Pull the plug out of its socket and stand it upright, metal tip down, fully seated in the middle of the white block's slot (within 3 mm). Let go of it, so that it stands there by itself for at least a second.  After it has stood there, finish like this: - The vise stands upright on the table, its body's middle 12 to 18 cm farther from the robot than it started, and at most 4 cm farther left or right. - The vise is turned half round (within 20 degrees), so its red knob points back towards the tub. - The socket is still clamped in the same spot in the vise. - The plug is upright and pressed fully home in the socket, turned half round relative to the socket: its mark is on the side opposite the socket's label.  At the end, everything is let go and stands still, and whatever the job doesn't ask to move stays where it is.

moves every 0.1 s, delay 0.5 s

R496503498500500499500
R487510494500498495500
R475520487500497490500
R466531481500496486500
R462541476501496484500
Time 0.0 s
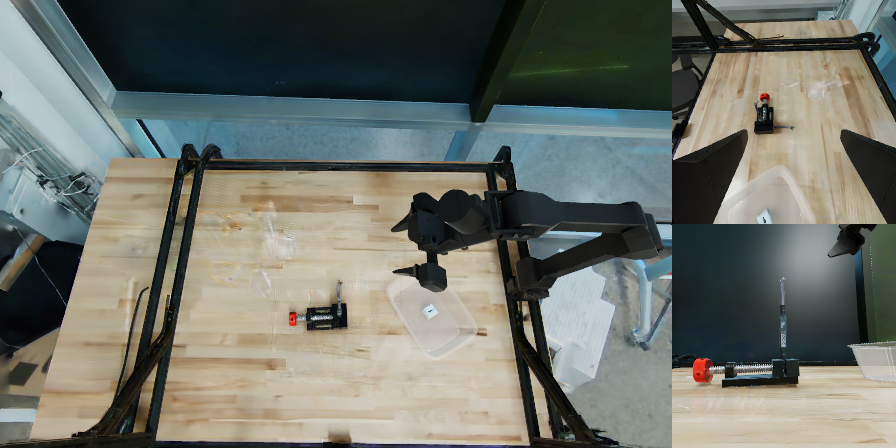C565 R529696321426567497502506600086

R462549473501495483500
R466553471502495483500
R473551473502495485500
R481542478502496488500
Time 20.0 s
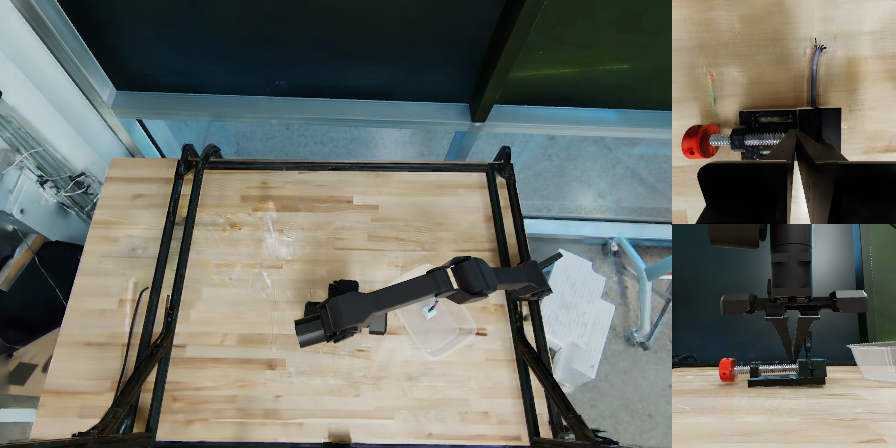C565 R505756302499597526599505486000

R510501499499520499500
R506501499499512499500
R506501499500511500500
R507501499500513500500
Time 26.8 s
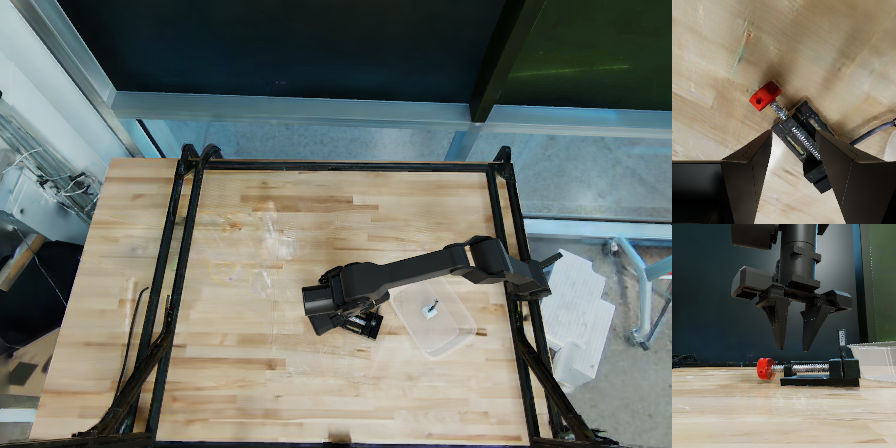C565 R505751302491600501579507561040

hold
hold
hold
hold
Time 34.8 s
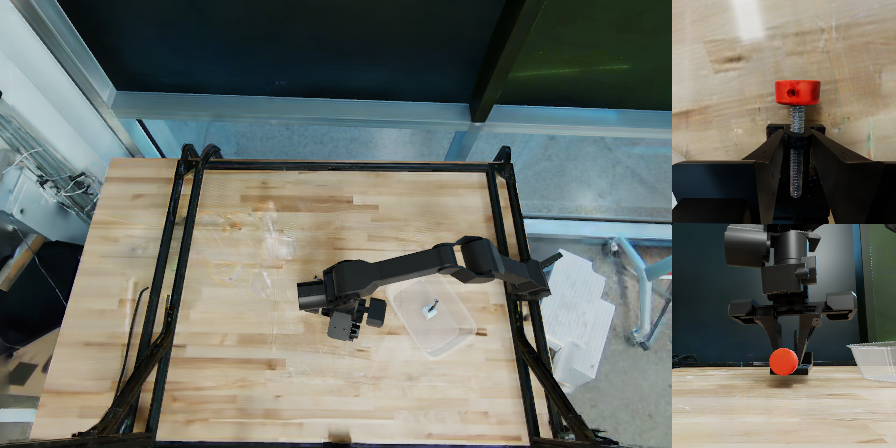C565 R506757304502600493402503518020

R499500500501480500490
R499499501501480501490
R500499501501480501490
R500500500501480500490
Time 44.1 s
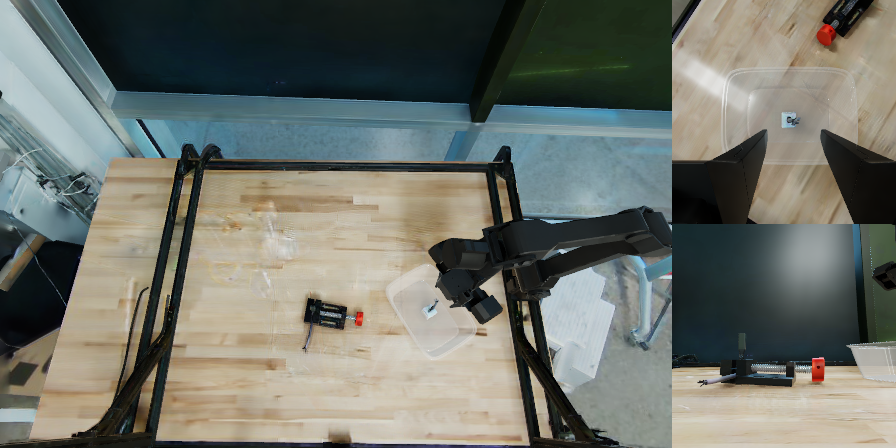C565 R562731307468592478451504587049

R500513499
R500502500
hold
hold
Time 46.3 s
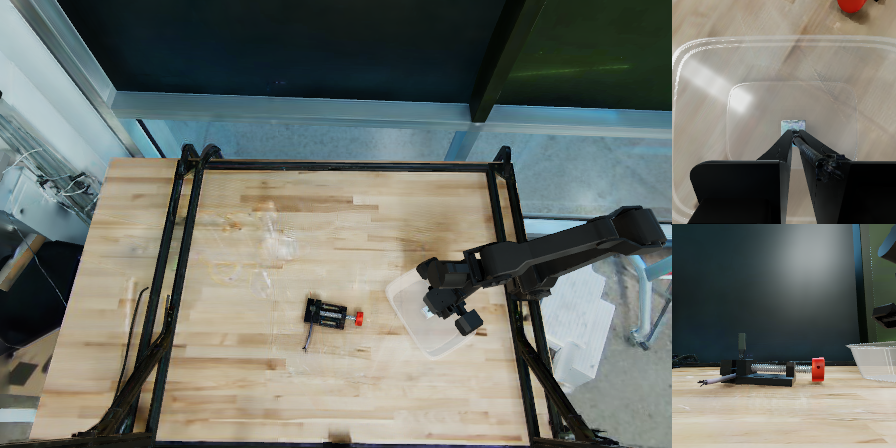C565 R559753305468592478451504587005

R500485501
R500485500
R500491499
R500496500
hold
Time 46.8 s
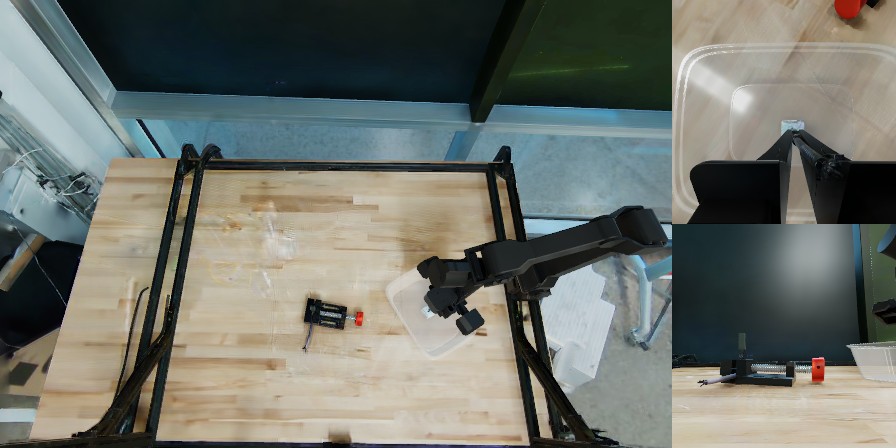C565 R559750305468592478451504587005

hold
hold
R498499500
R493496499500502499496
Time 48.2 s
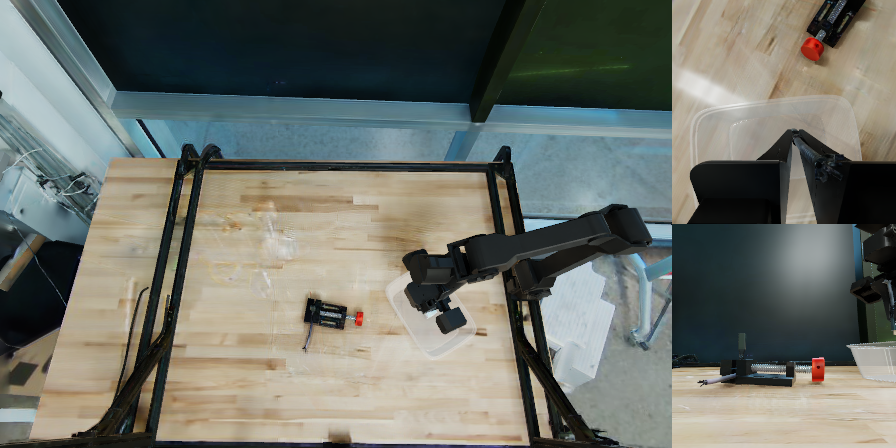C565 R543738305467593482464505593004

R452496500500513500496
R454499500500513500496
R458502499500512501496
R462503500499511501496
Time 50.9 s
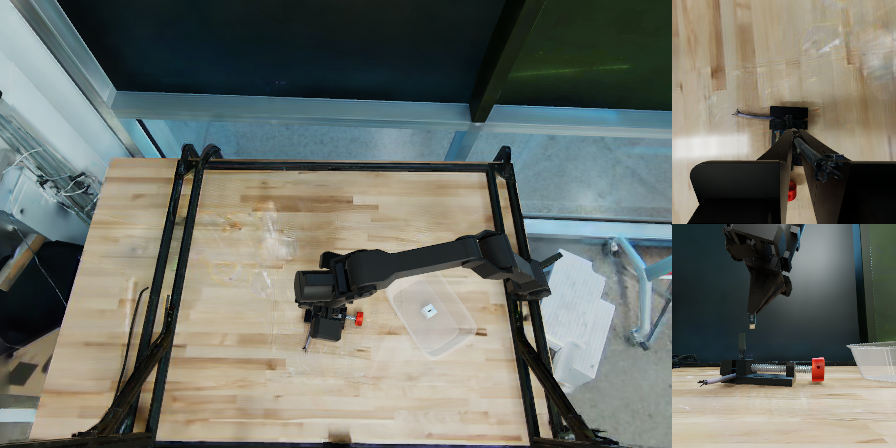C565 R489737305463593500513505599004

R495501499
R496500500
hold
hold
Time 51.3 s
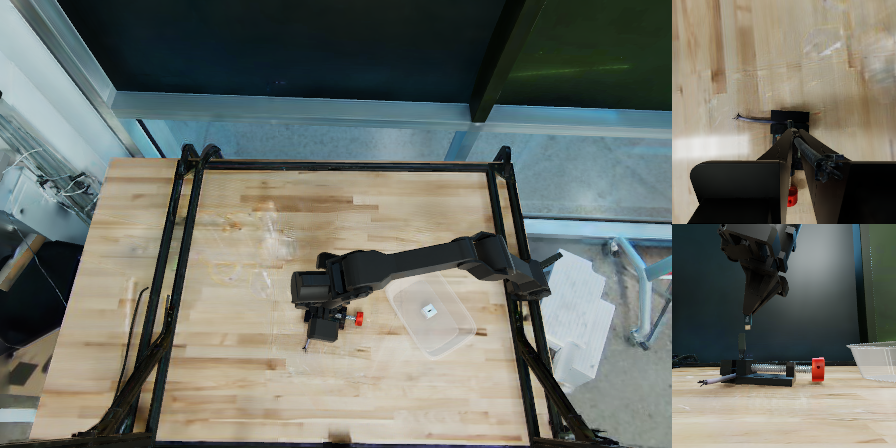C565 R488737304463593500513505599004

hold
hold
hold
R499500499
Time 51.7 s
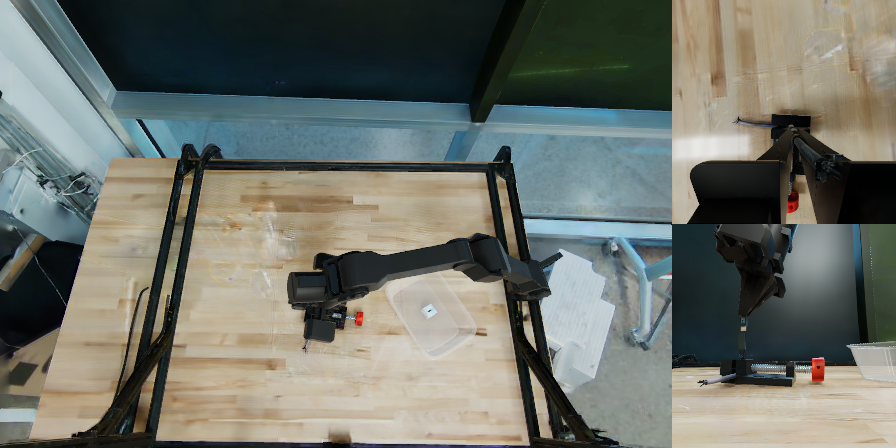C565 R486738304463593501513505599004

R499501499
R499503500
R500505500
R500505500
R500505500
R500504500
R500505500
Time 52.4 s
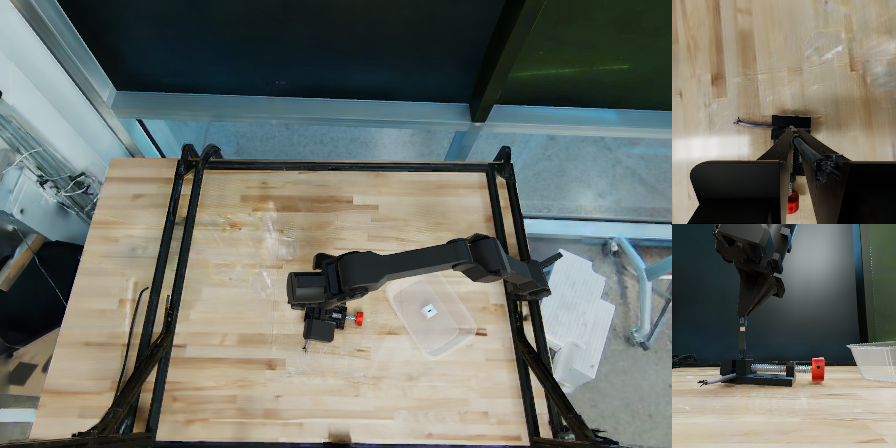C565 R486738304463593500513505599004

R500506500
R500504500
hold
hold
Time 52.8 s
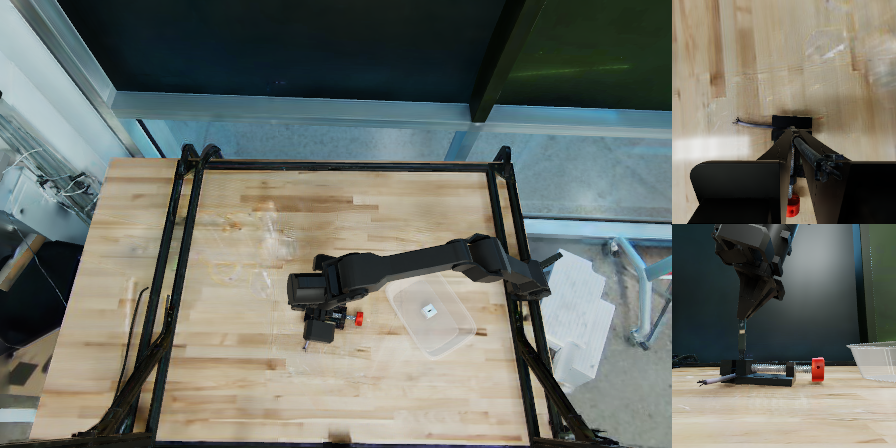C565 R486739304462593500513505599004

R500502500
R501503500
hold
hold
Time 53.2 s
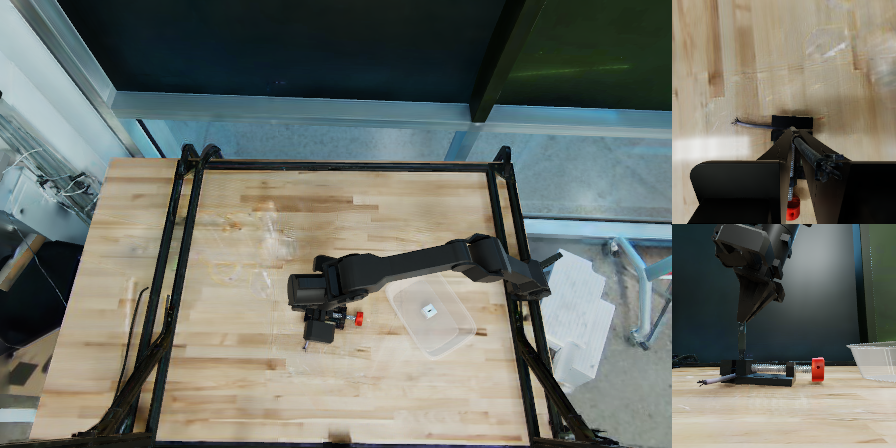C565 R486740304462593500513505599004

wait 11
R500499500500500500516
R500498500500500500516
R502495500500500500538
R504488499500500501521
R502489499500500502512
R500494500
R500498499
R500496499
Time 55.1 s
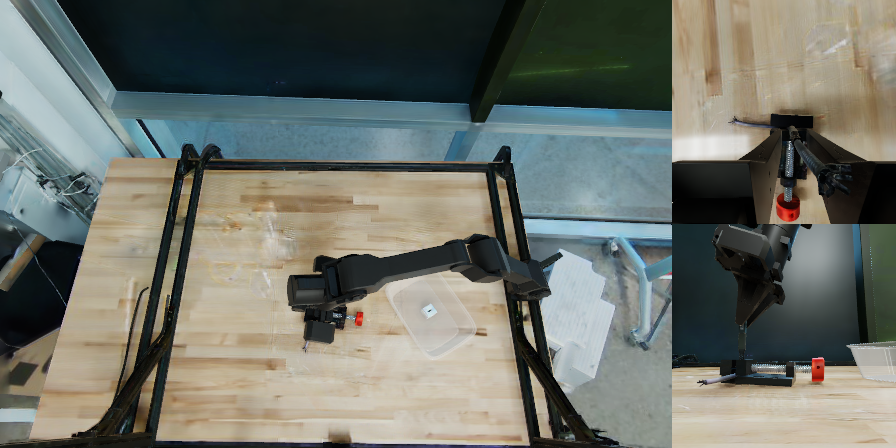C565 R486741304464593501513504599027

R500496499
R499497500
R499497500
hold
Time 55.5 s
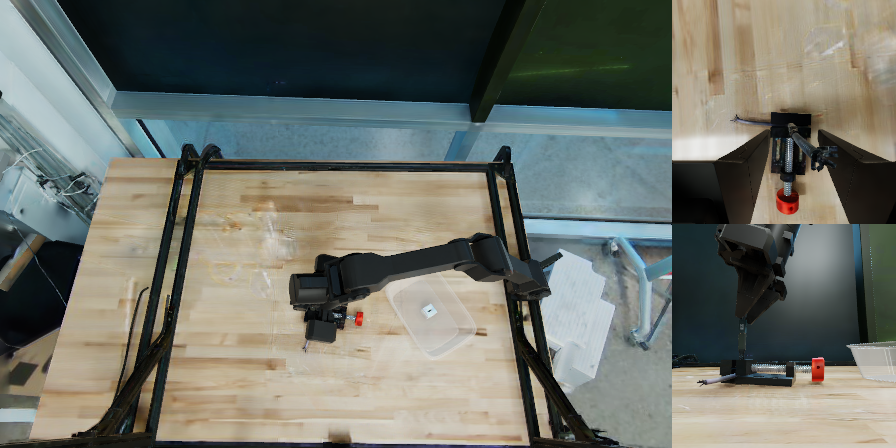C565 R487739304463593501513504599044

hold
hold
hold
hold
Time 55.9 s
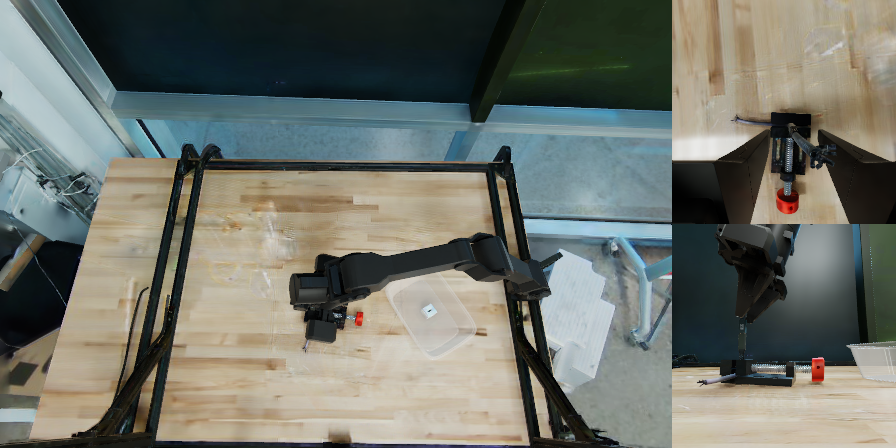C565 R487739304463593501513504599044

R501501500
R503503499
R507507497500501501500
R510511496500501502500
R514514495500502503500
R517516496500502503500
R520517496500502503500
R521517497501501503500
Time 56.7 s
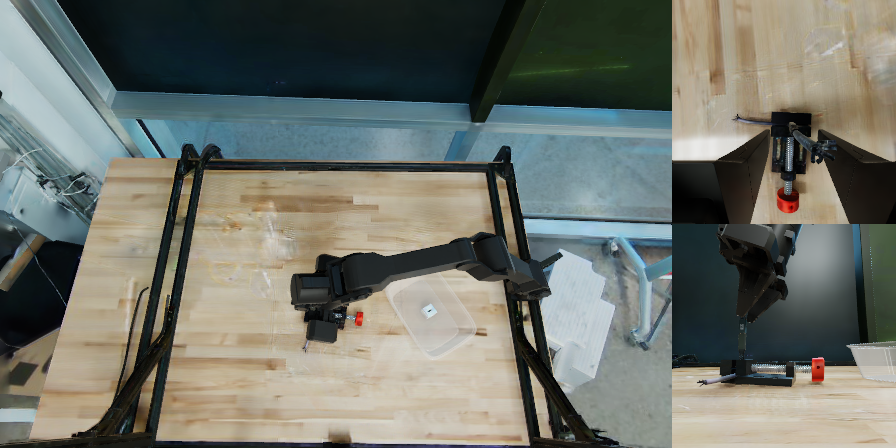C565 R488739304462592501513504599044

R522517498501502503500
R520515499
R517511500500501502500
R511507500
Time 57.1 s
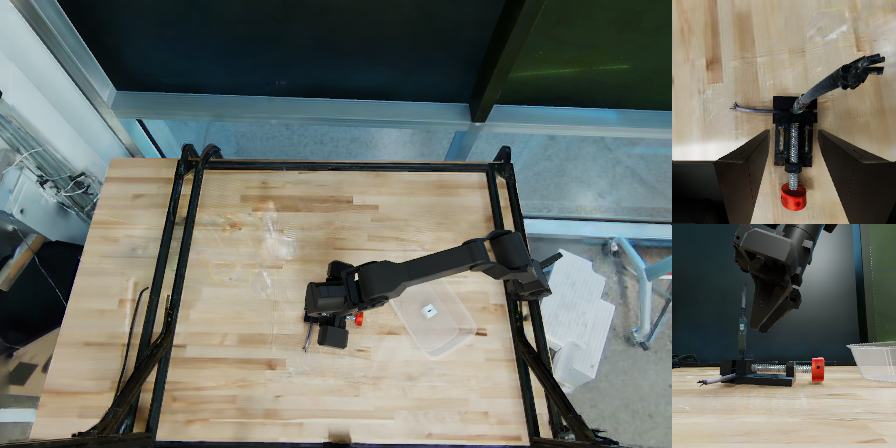C565 R495745302458591502515505599044

R504503501
hold
hold
hold
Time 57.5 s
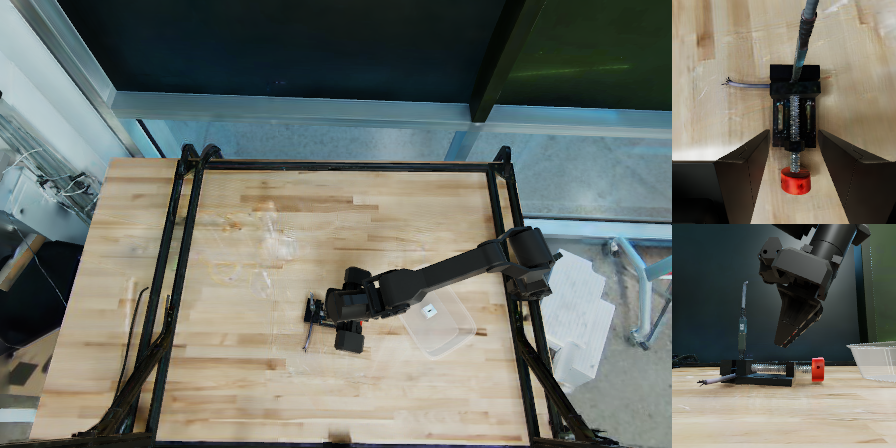C565 R502750301455589504517504598044

hold
hold
R500504500
R500507500
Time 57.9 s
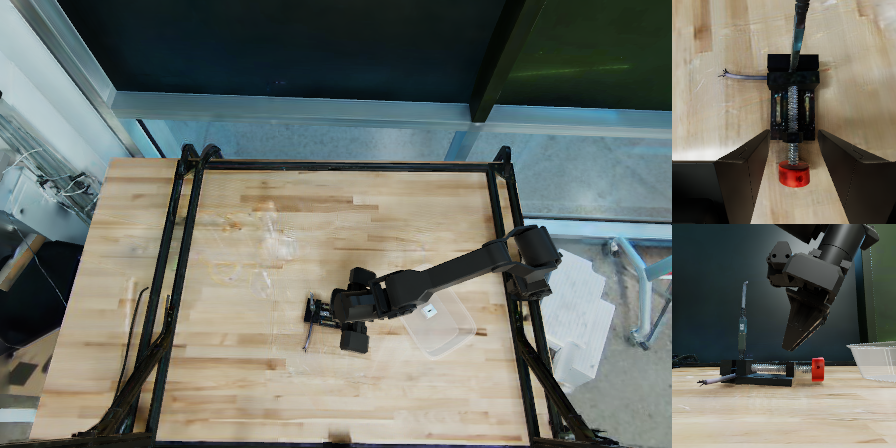C565 R504751301454589504517504598044

R500508500
R501508500
R500506501
R500506500
R500506500
R500506500
R500504500
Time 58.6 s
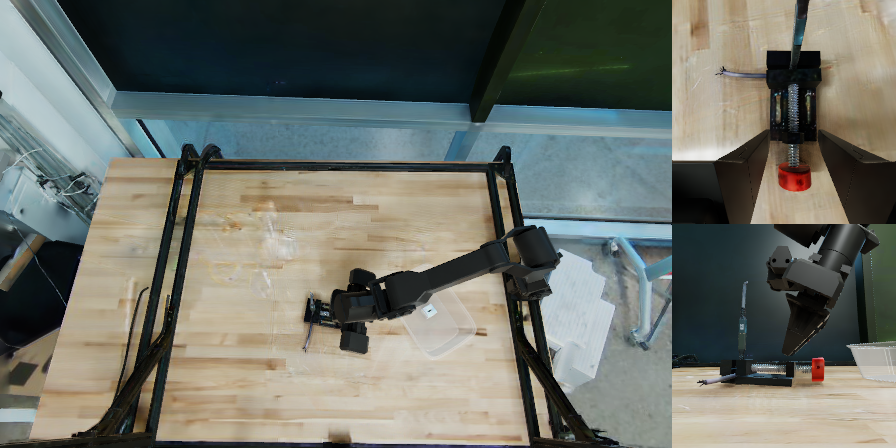C565 R504753301454589504517505598044

R500503500500500500495
R500504500500500500495
R500506500
R500506500
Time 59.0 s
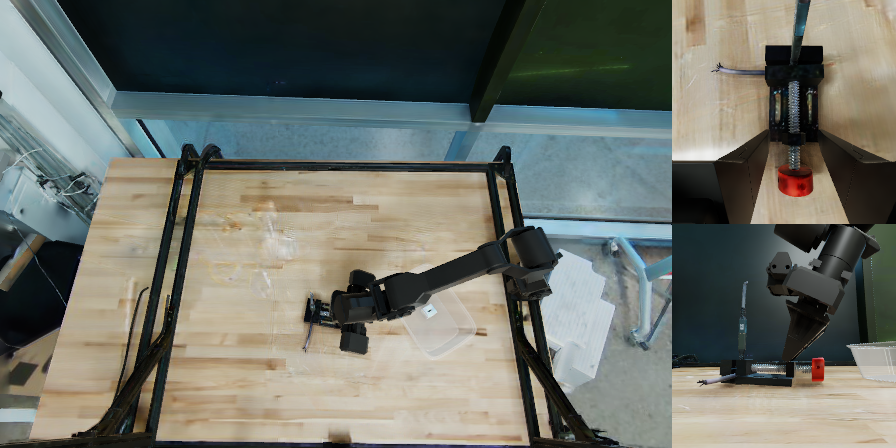C565 R504756301454589504517505598044

R501504500
R501503501
R500504500
R500505500
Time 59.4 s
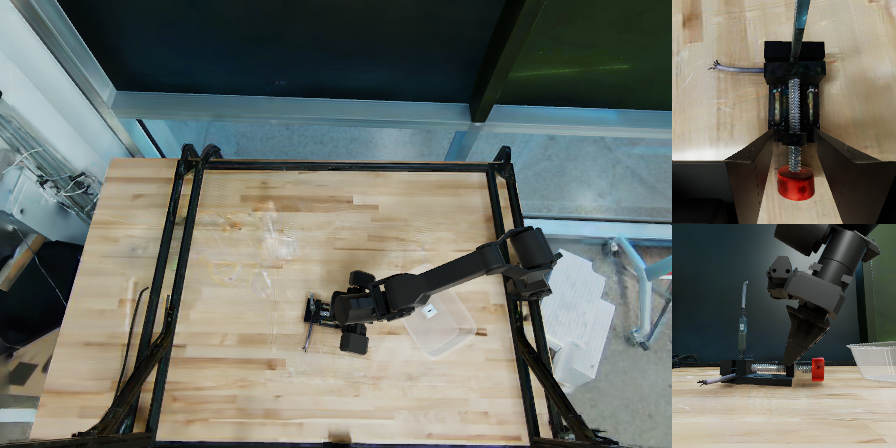C565 R504757301454589504517505598038

R500506500
R500504500
R501502500
R500500500500500500462
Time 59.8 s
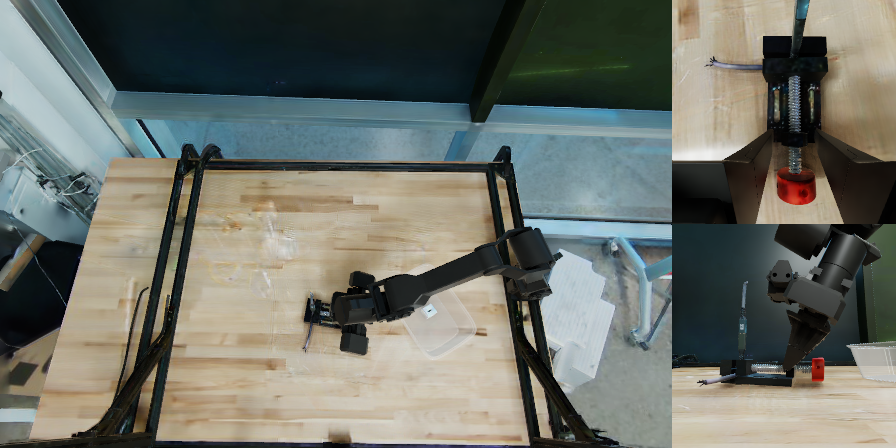C565 R504758301454589504517505598038

R501501500500500499462
R500500501500500500477
R500500500500499500481
R500500501500500500481
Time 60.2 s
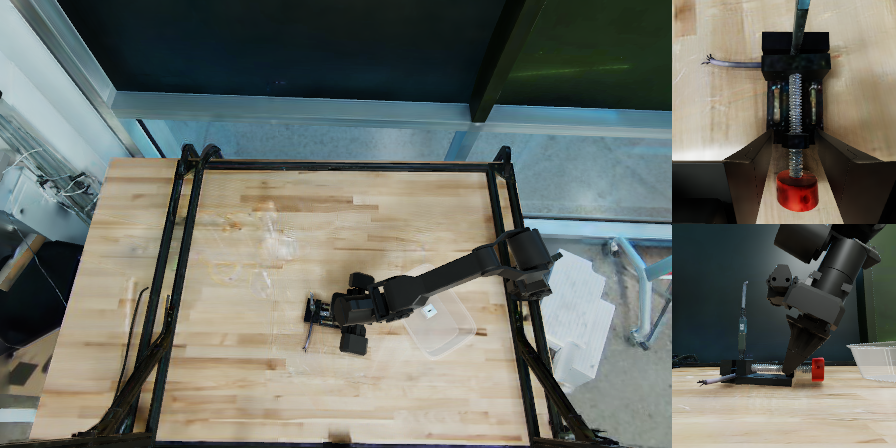C565 R504759301454589504517505598038

R500500500500500500481
hold
hold
hold
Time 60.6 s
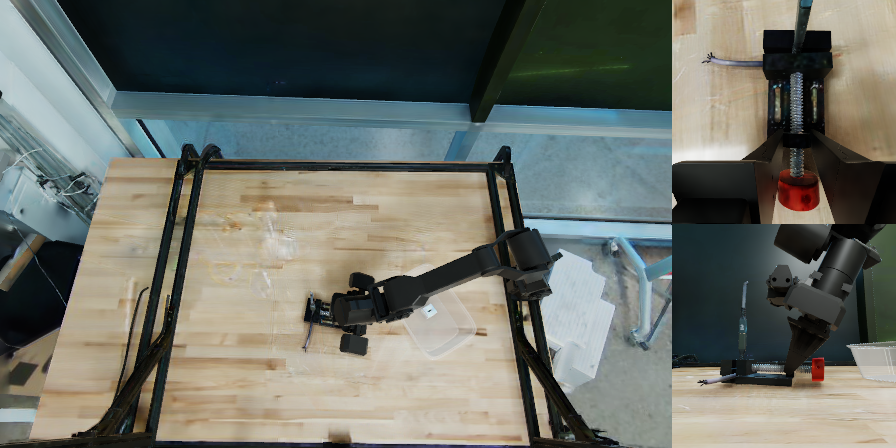C565 R504760301454589504517505598020

hold
R500494501
R501488500
R500488500
R498491499
R497495498
R499497499
R498496499
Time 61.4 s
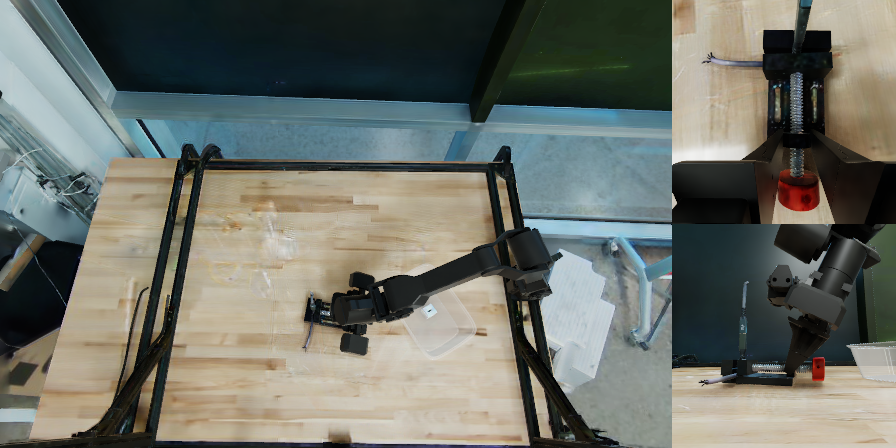C565 R505759302456590504517504599020

R499497499
R499497499
R499497500
hold
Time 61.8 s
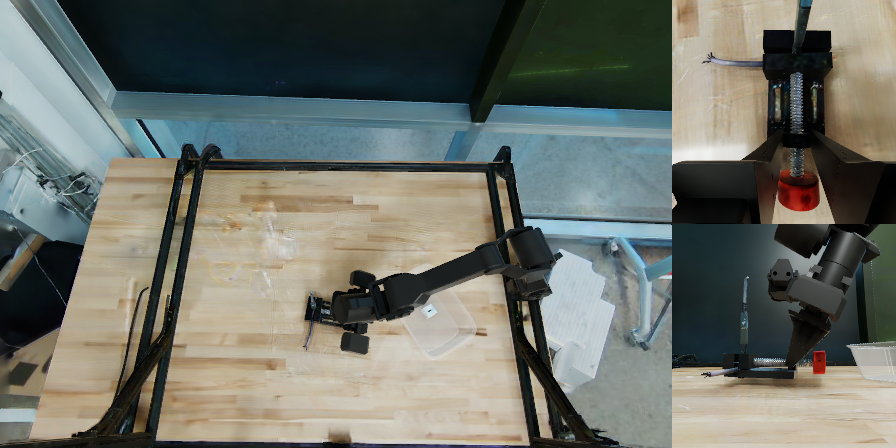C565 R504757302455589504517504599020

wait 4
R497500500
R492499498
R483497498500498500490
R476496498500497500490
R470496498500496500490
R467496499500495499490
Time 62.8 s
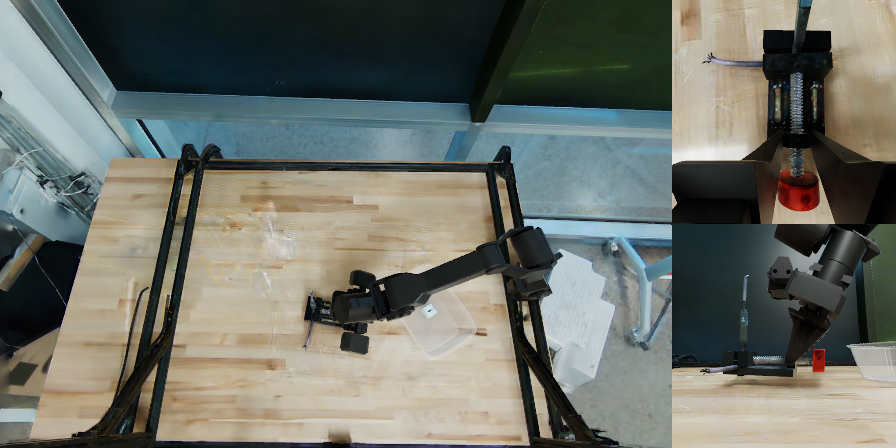C565 R504756301454589504517504599020

R465496500500495500490
R465498501500495500490
R466498501500494501490
R469500502500494500490
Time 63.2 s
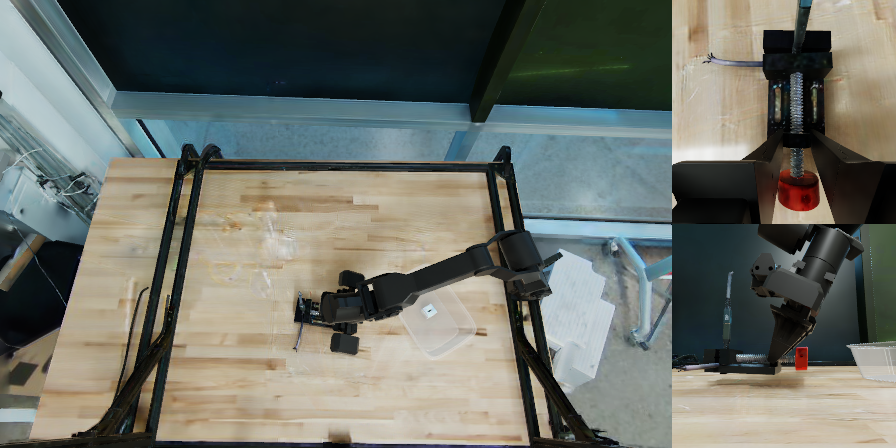C565 R495755301454589502513505599020

R473501503500495500490
R477502504501496500490
R482502503501496501490
R486501502
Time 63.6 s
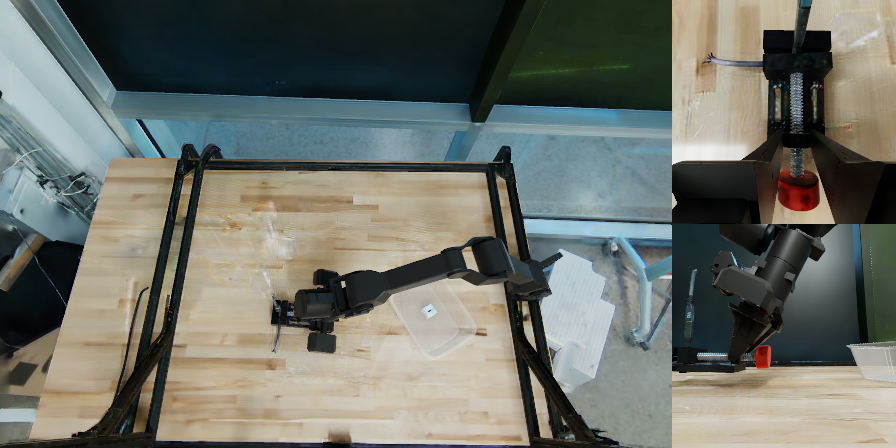C565 R481755301455589498505505600020

R492501501
R497500500
hold
hold
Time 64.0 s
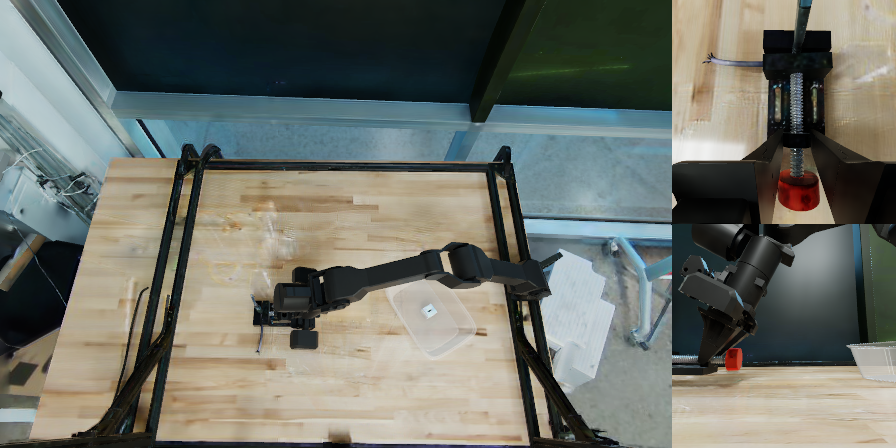C565 R472756303455589496499504600020

hold
hold
hold
hold
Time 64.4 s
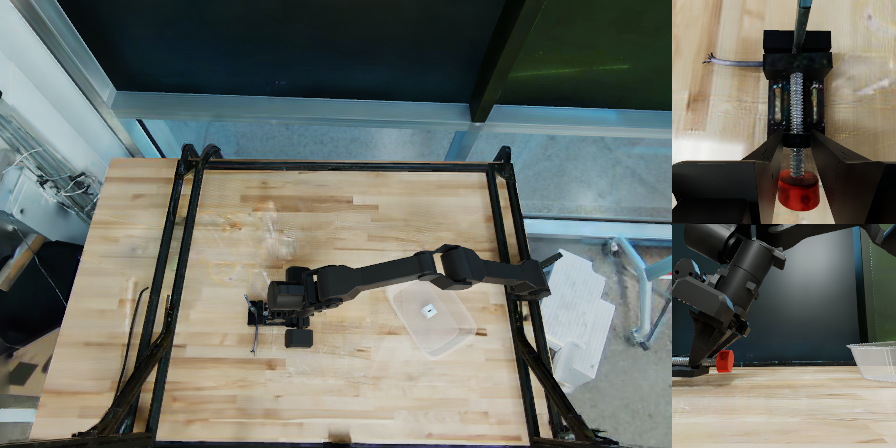C565 R470756303454589495498504600020

hold
R500503500
R500504500
R501506500
R501505500
R500505500
R500505500
R500504500
R500505500
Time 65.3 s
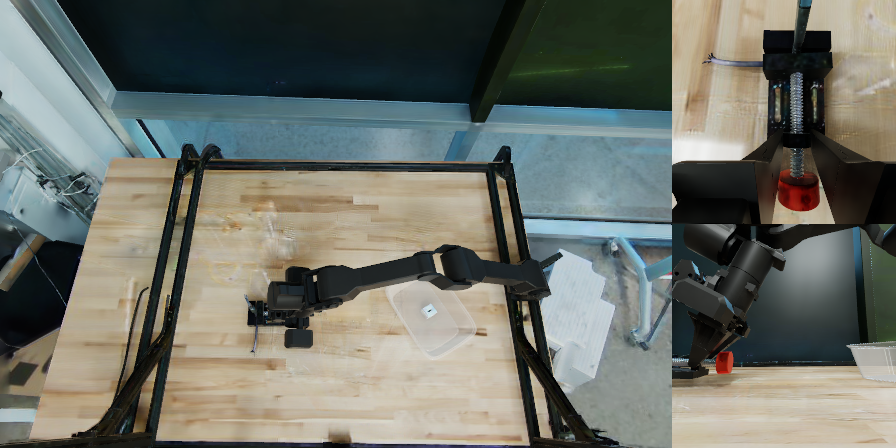C565 R470758303454589495498504600020

R500502500
hold
hold
hold
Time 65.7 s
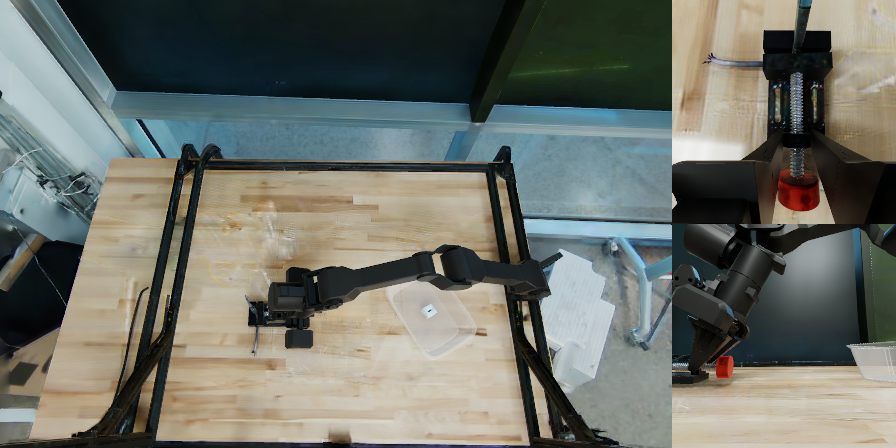C565 R470759303454589495498504600020

R501501500500499499517
R501501500500499499517
R500500500500500500516
R501502500
R501503500
hold
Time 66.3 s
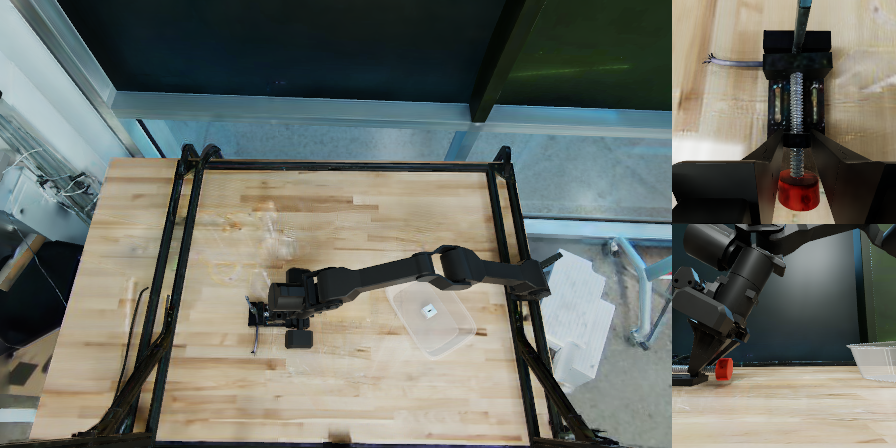C565 R469759303454589495498504600020

hold
hold
R501497500500500500540
R501492501500500500540
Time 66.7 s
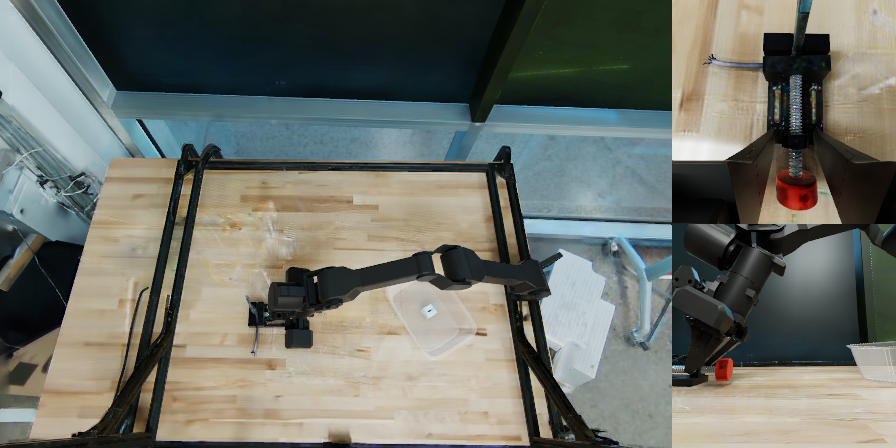C565 R469759303454589495498504600036

R500494500500500500536
R499496501500500500515
hold
hold
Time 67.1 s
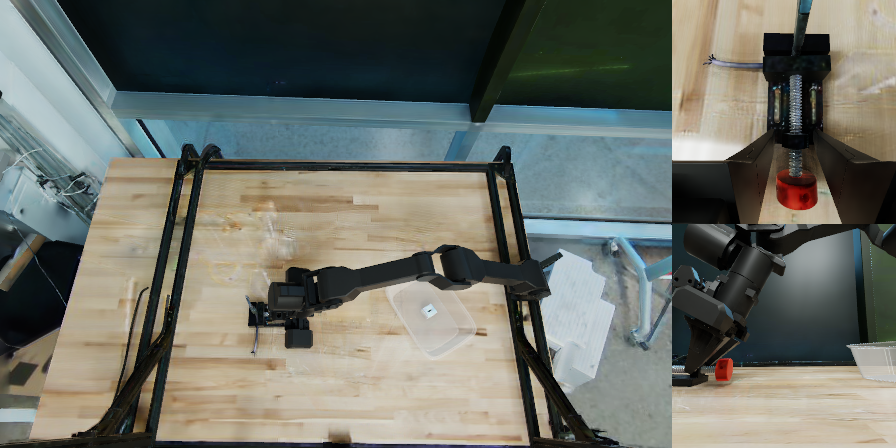C565 R469759303454589495498504600050

hold
R507490500
R527470498
R543454500
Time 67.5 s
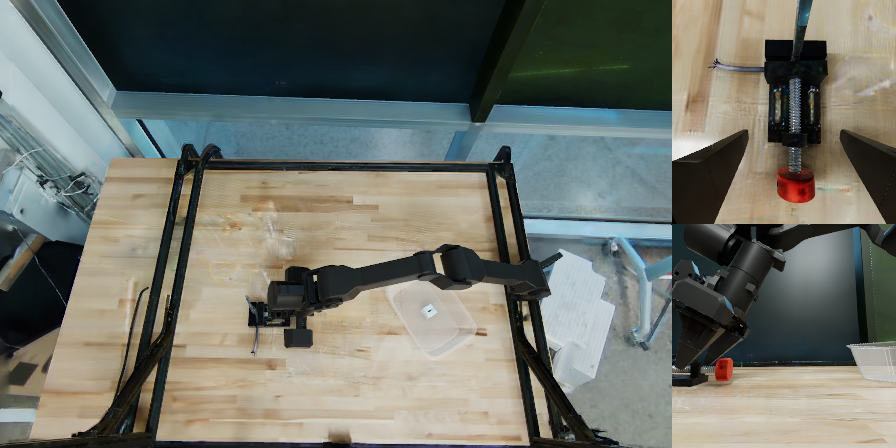C565 R469757303454589495498504600085

R540461501
R520483501
R505497501
hold
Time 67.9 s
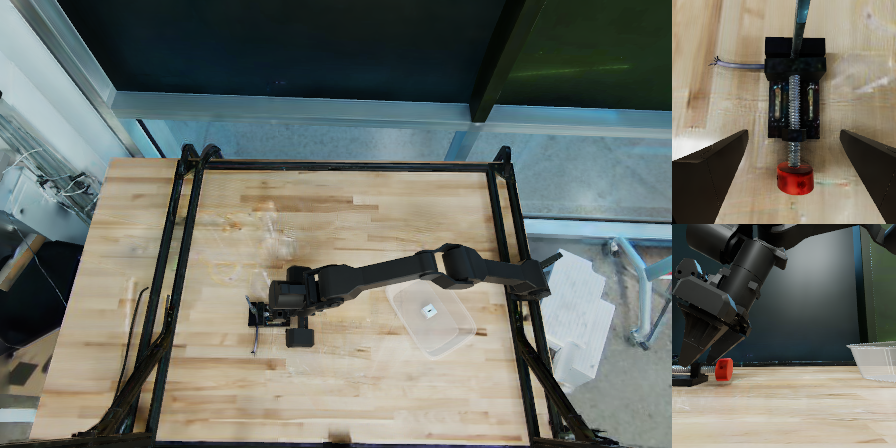C565 R474752303455589495497504600085

hold
hold
hold
hold
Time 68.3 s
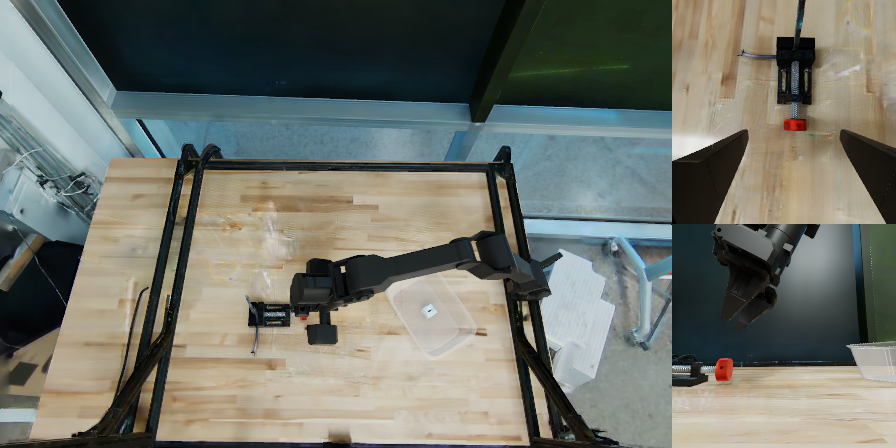C565 R483742302454589495497505600085

hold
hold
hold
hold
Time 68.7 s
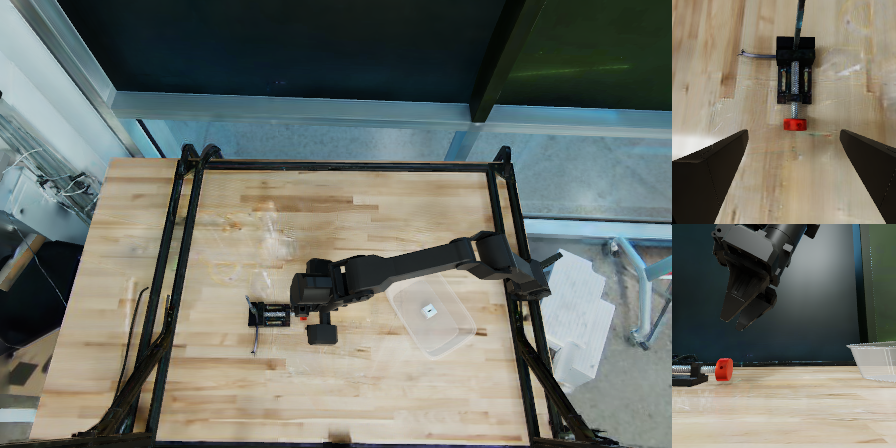C565 R483742302454589495497505600085

hold
hold
hold
hold
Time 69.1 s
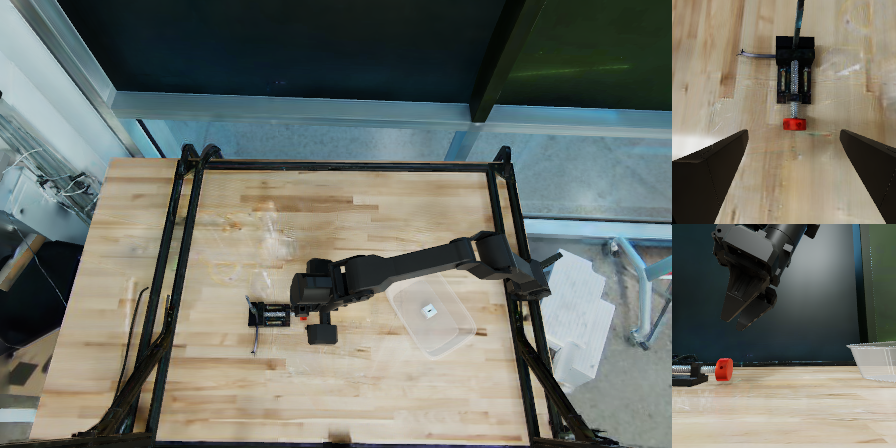C565 R483742302454589495497504600085

done
